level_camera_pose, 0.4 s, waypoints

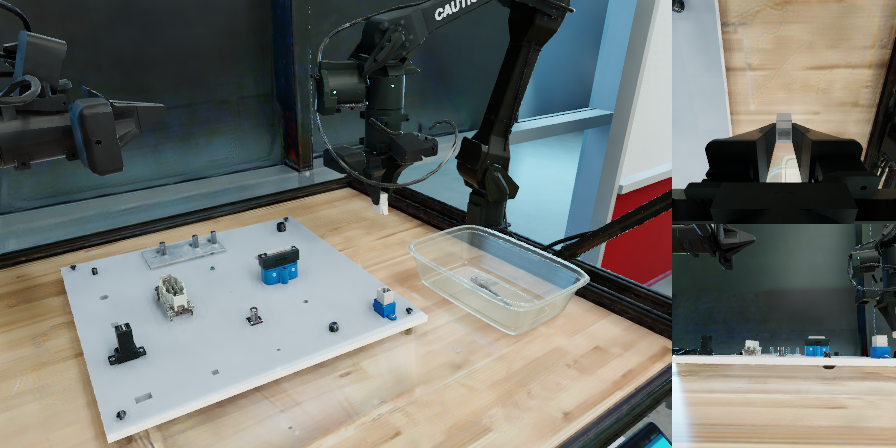R 71 298 798, 0 100 0, 83 0 56, 15. Camera 402, 0 40 92, 100 0 0
R518574449500600500583500556015

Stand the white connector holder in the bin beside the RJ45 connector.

R543575419500600500584500554000
